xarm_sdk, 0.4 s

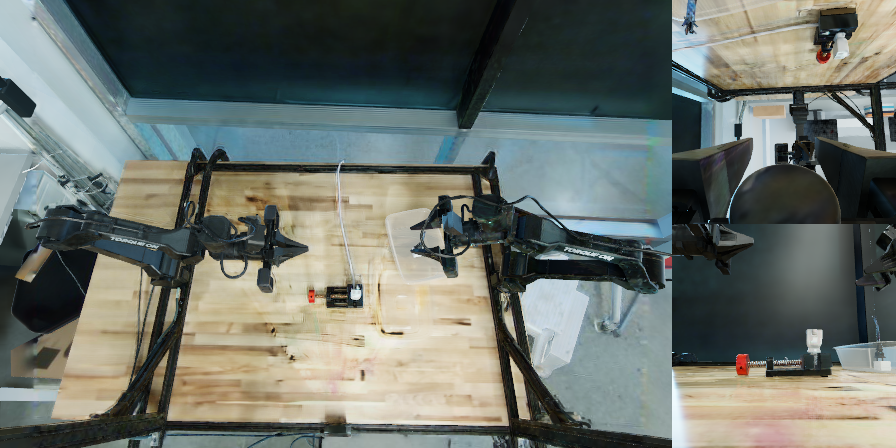R 282 -44 215, 91 -3 -41, 5 100 4, 55. Camera 470 289 1036, 0 -41 -91, -100 -2 1
arm.set_servo_cartesian([282.0, -43.8, 215.4, 175.1, 65.8, 172.7])
arm.set_gripper_position(588)

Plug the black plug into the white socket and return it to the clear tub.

arm.set_servo_cartesian([230.8, -63.5, 191.8, 177.5, 55.5, 175.7])
arm.set_gripper_position(497)
